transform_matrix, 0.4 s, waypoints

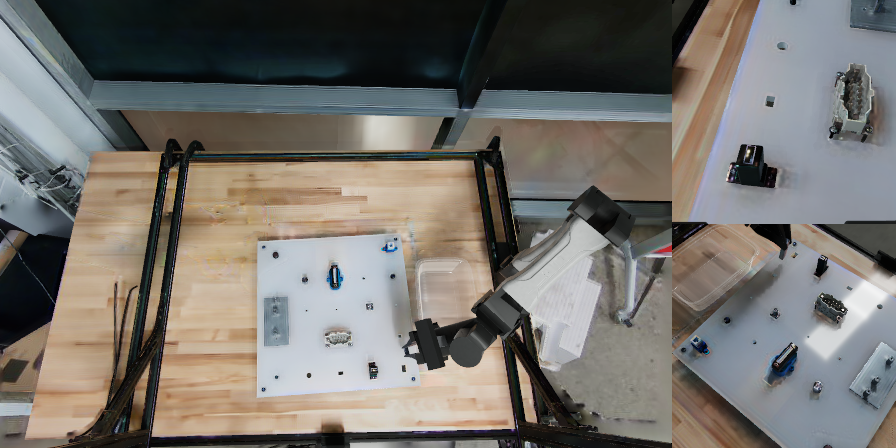R 289 190 97, 78 17 -60, 22 -98 2, 13. Camera 471 268 1065, -2 -37 -93, -100 1 2
matrix: 0.584 0.220 0.782 0.289 0.144 -0.975 0.166 0.190 0.799 0.016 -0.601 0.097; gripper: 0.013

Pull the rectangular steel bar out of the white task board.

matrix: 0.657 0.622 0.426 0.293 0.525 -0.783 0.333 0.174 0.541 0.005 -0.841 0.098; gripper: 0.000
